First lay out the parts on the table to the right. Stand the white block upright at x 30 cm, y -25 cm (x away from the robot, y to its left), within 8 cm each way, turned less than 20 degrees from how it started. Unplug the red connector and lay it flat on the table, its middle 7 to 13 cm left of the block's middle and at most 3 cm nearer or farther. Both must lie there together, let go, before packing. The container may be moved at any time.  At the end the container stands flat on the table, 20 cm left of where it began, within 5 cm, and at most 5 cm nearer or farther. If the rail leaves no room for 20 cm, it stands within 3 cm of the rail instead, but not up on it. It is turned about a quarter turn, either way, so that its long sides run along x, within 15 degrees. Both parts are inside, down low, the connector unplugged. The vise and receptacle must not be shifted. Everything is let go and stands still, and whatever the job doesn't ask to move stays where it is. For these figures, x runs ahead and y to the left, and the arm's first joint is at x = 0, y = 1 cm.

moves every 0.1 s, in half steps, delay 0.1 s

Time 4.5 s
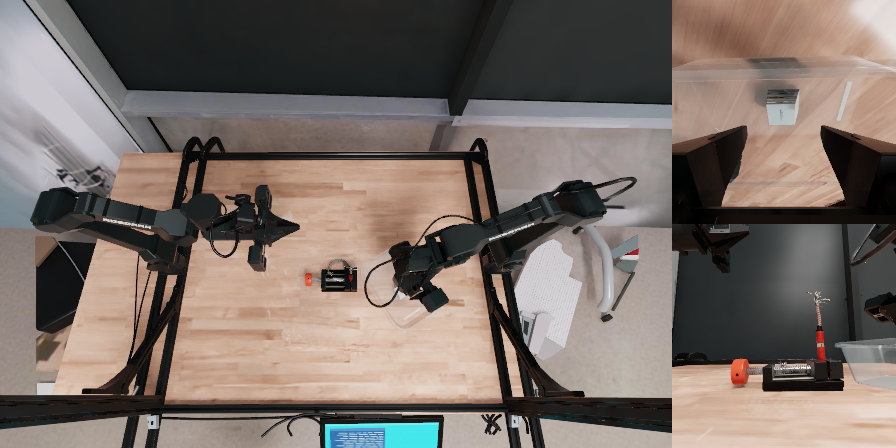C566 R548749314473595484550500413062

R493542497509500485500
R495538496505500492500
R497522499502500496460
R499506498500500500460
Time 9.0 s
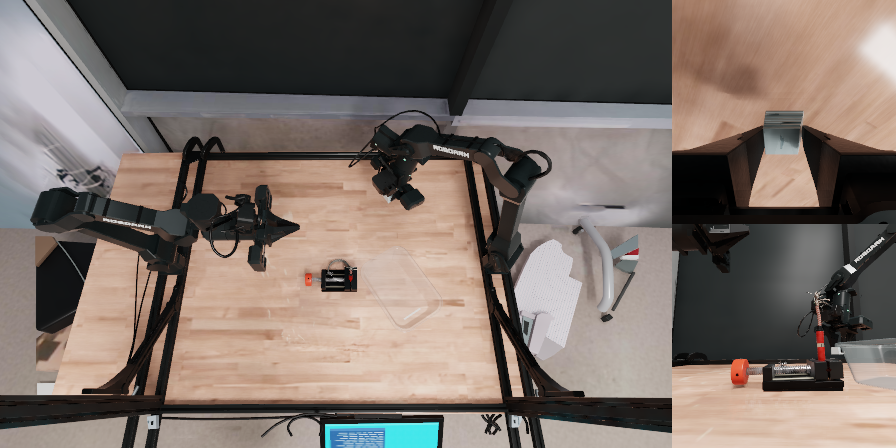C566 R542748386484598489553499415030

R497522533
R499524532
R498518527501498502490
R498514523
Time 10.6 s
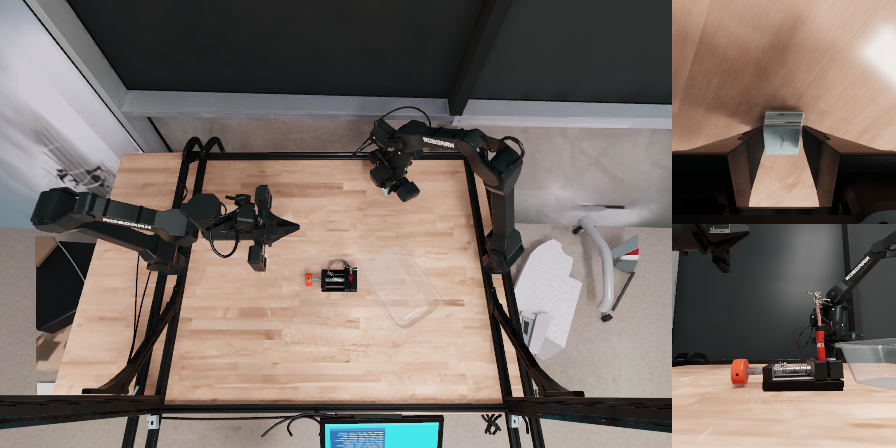C566 R542757395484598489554499416030

hold
R500500500500498500521
R500498500500500500521
R500500500500500500518
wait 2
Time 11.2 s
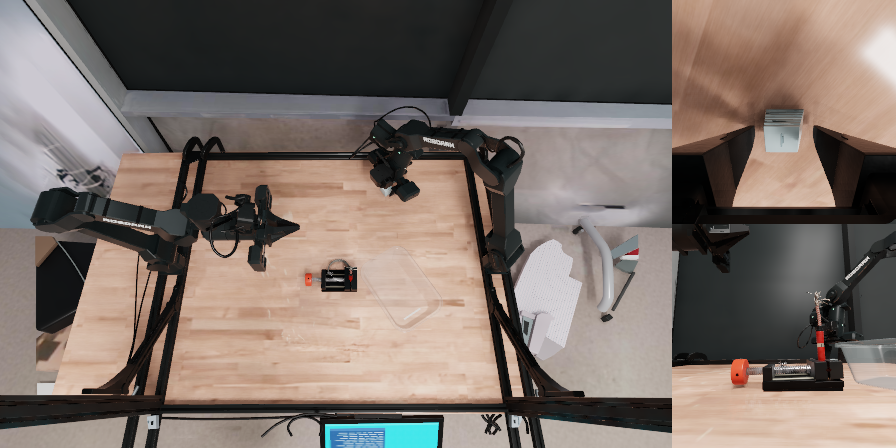C566 R542757395484598489554499416049

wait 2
R499478498
R501456497
R497434476495500508500
R493422452491498515500
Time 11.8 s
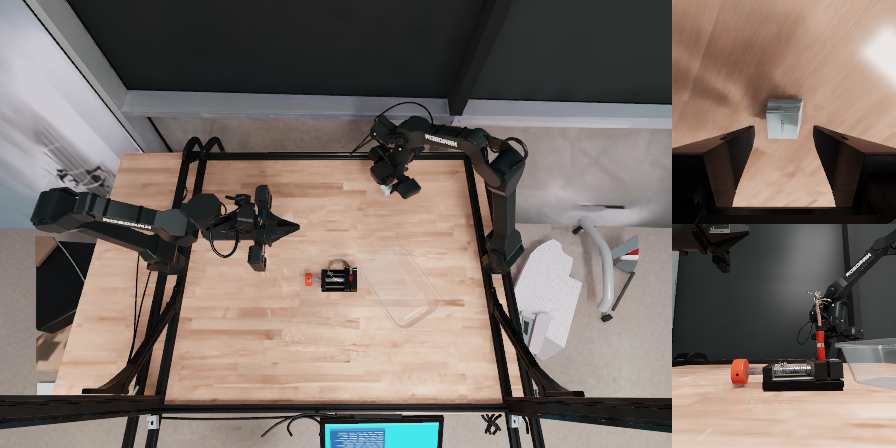C566 R542752395483598488554499416049

R488442434487498520500
R490468428485500521500
R490484428484500520500
R488484429485498521494
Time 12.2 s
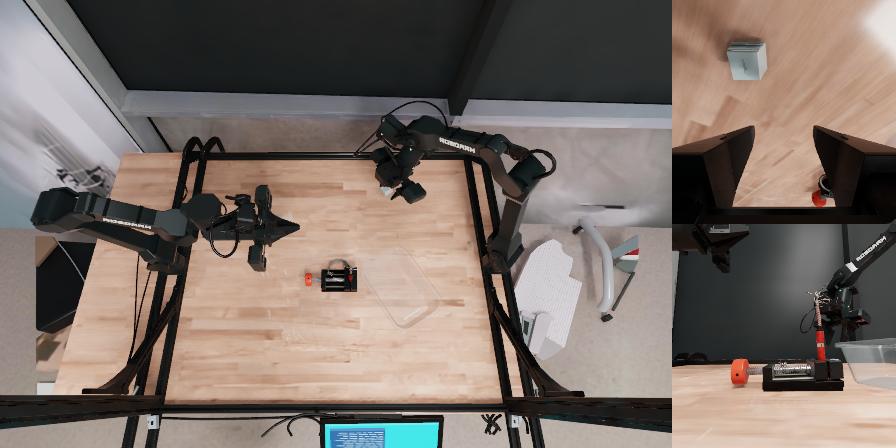C566 R539741381468592479555499416049

R490484428485498521494
R488484429485498521500
R485486429485500521500
R482488428484500522500
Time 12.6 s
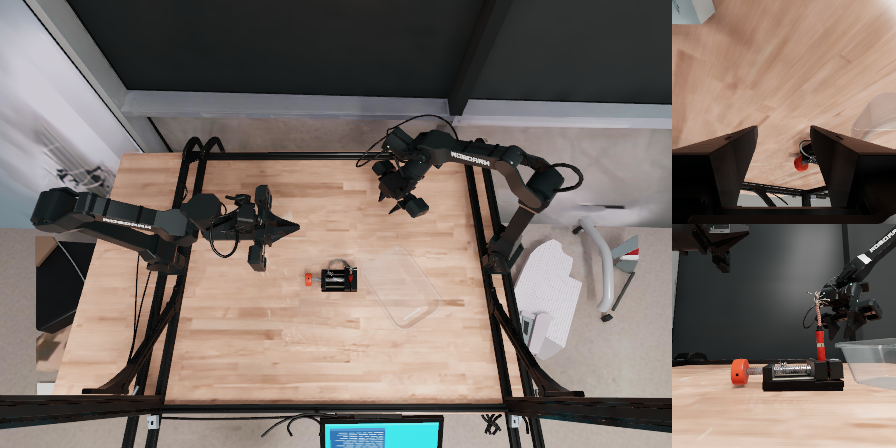C566 R536738367455584470556500417044

R483492433485498521500
R478492433485498521500
R475494431485500521500
R476494432485500521500
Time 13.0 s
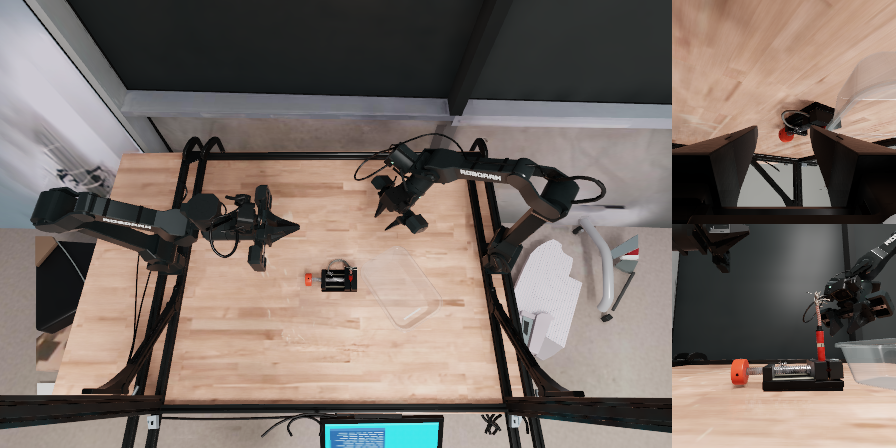C566 R533736355445575463556500417044

R475498435485498521500
R471498433485498521500
R470500434484498520500
R473502443486500519500
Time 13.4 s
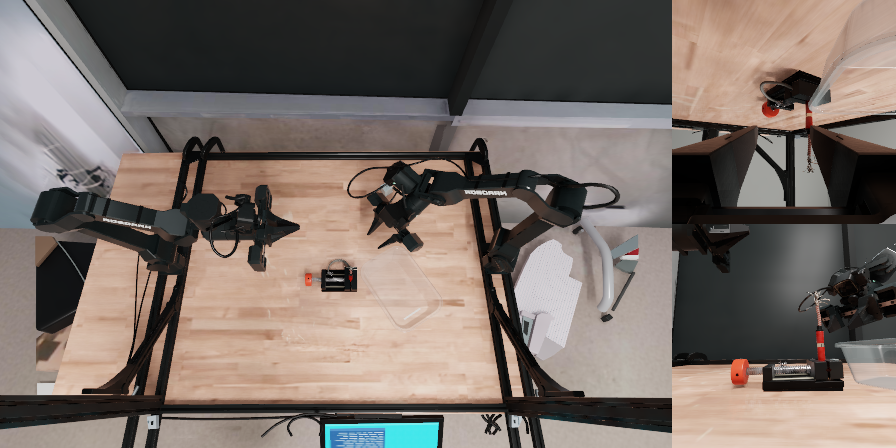C566 R526736339434560454556499417044

R477500453489500516500
R482502461490500511500
R487502468491500508500
R489504476493500507500
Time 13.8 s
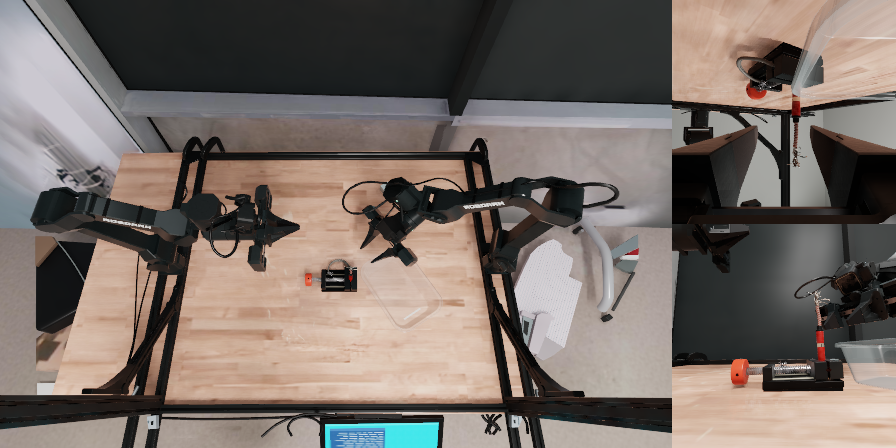C566 R522736332429551451556500417044

R492502484496500505500
R495502489498500504500
R495502489
R495502489498500504500
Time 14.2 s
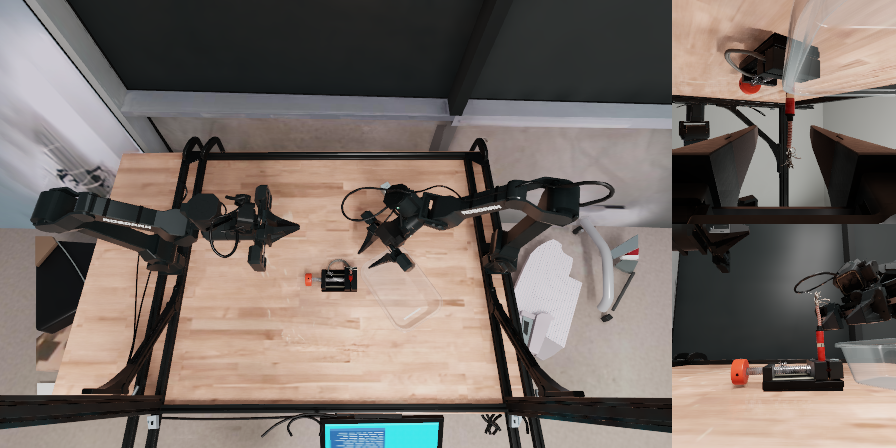C566 R520736328427546450557500418044

R495500489
R495502489498500504500
R495504489497500502500
R497502492
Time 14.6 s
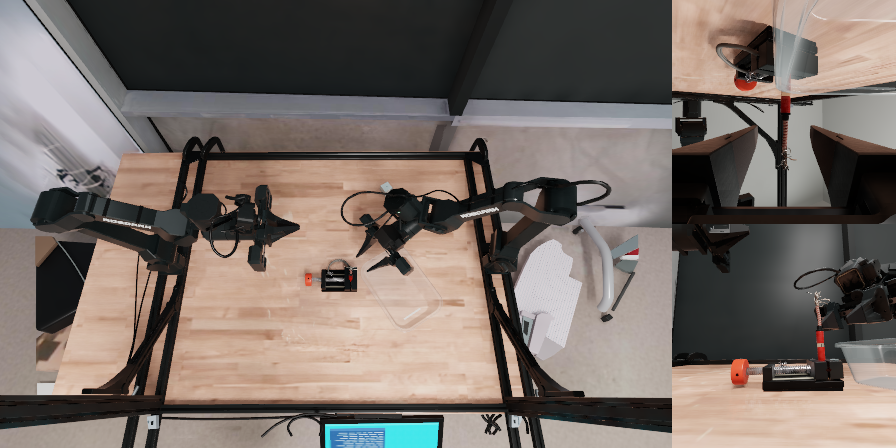C566 R519736326426544449557500418044

hold
hold
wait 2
R490508492
R478514484
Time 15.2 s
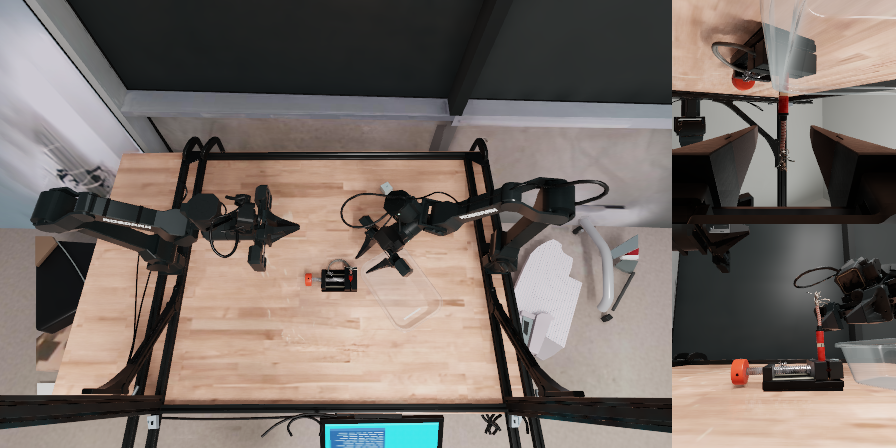C566 R519737325426544449557499418044

R469516477
R466518477499500503500
R471516481
R475512483
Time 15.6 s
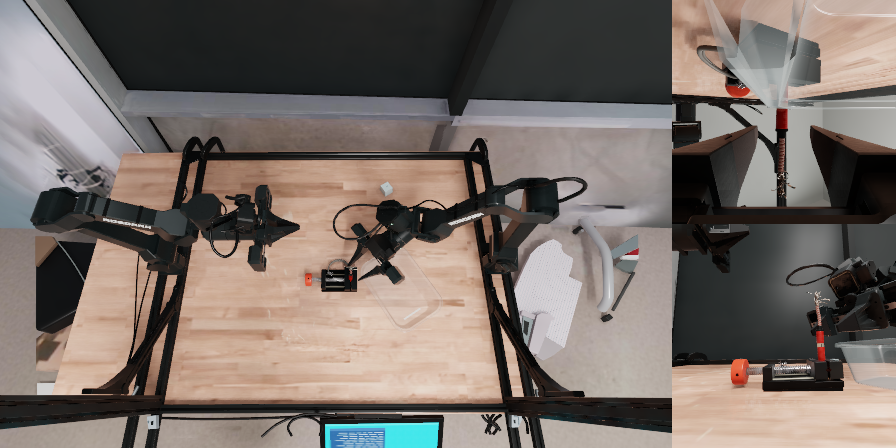C566 R512740321426543449557500418044

R487506491500500500460
R496502498500500500460
R498500501500500500470
R498500501500500500489
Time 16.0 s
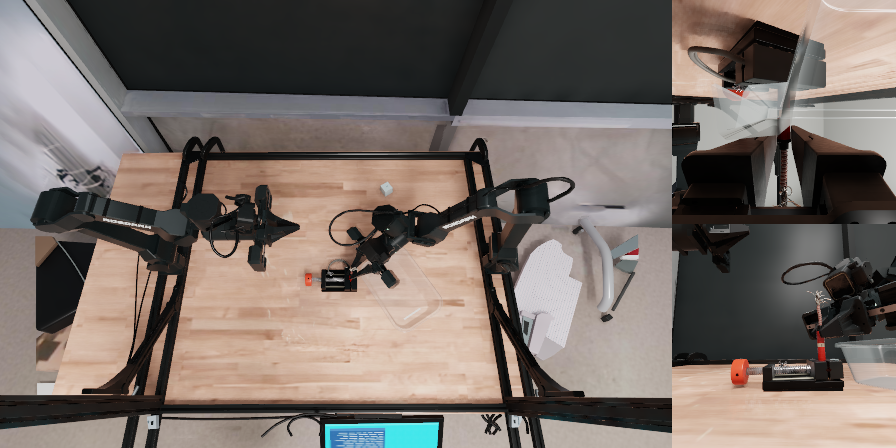C566 R511742320425543449556500417011

R500500500500500500491
R500498500500500500491
R500500500500500500491
R499498506
R501500509
R500452504
R500402504
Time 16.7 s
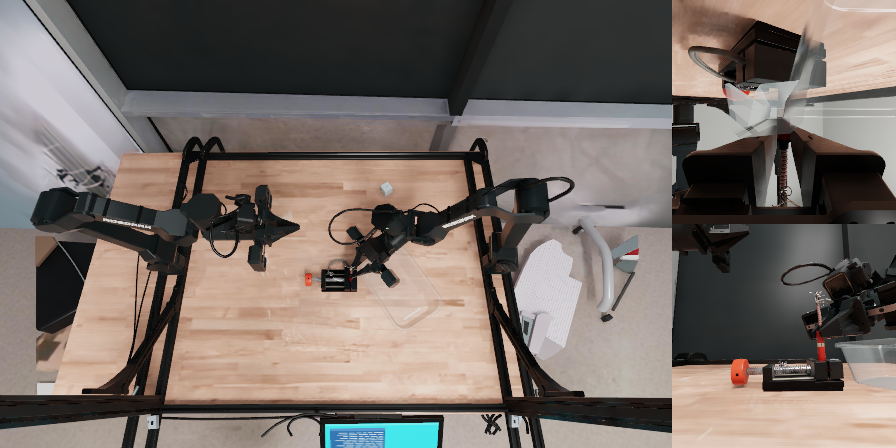C566 R511740320426543448557499418011

R498422504
R501476502
hold
hold
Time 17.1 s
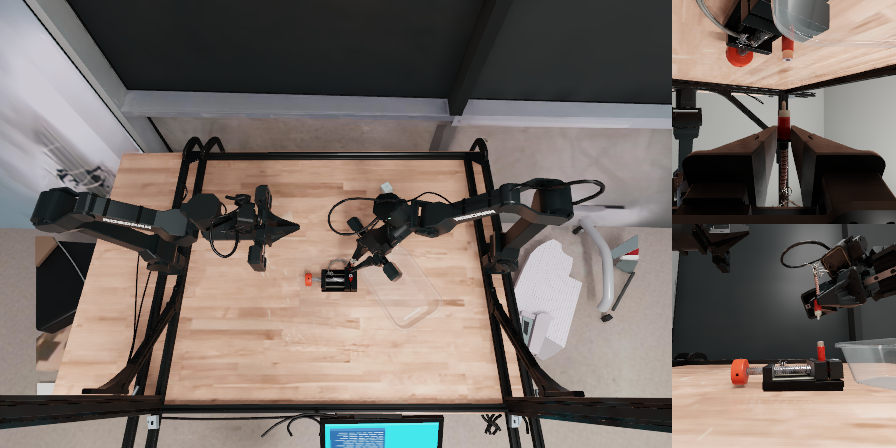C566 R511729321425543449556499417011

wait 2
R505502508503502493491
R511504517507506486491
R518506531512510478491
R525508539515512471491
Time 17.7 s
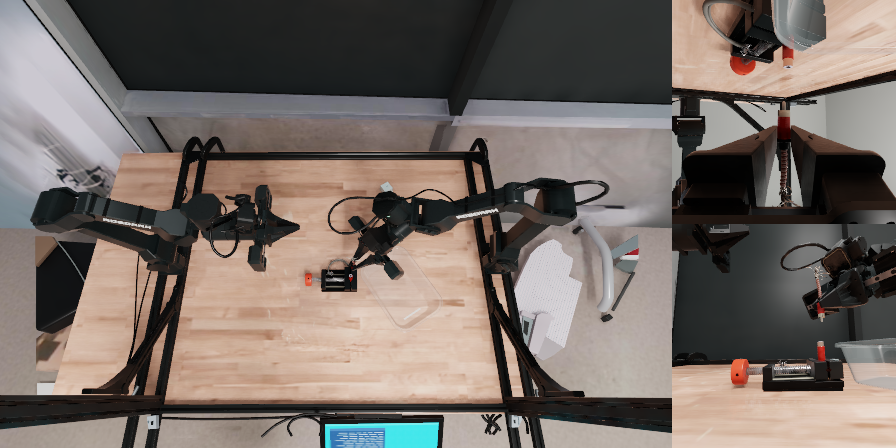C566 R512730323428550452554498416011

R528508544516512466491
R529508545518514465491
R530508547515514464491
R532508546515514464491
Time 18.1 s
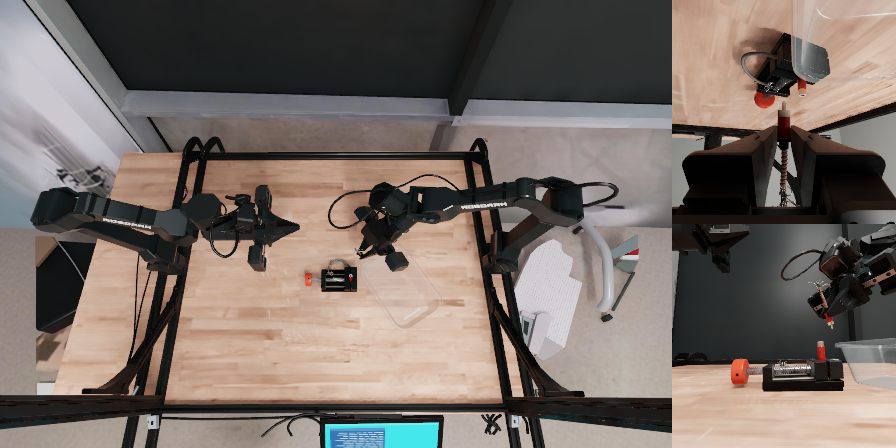C566 R518732332438570465546496411011

R531510544515512464491
R532514546514512463491
R532514546511512462491
R533514548511514462491
